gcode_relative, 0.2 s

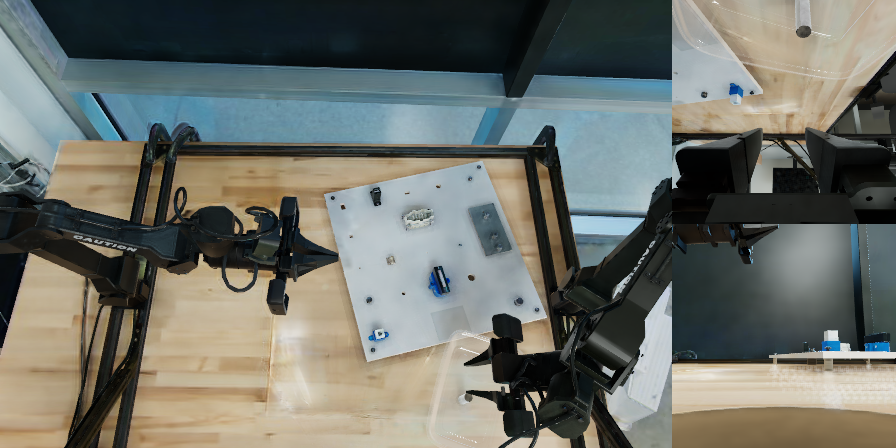R 252 180 160, 72 -1 -70, 1 100 0, 40. Camera 486 304 1043, 0 -42 -91, -100 -2 1

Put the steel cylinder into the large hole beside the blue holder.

G91 G1 X-4.2 Y5.4 Z-14.4 A-0.1 B2.4 C-0.1 S39.6
